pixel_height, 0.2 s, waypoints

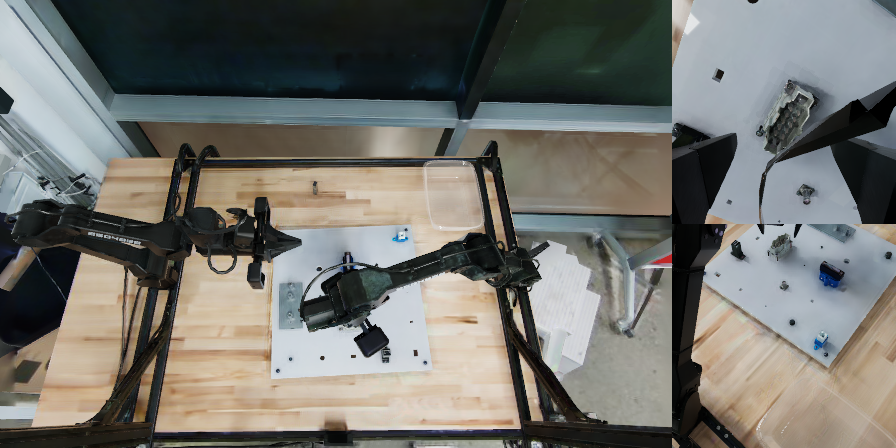R 42 916 187, 2 100 0, -54 1 84, 70. Camera 1010, 0 90 43, 100 0 0

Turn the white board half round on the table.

R352323072500501500502
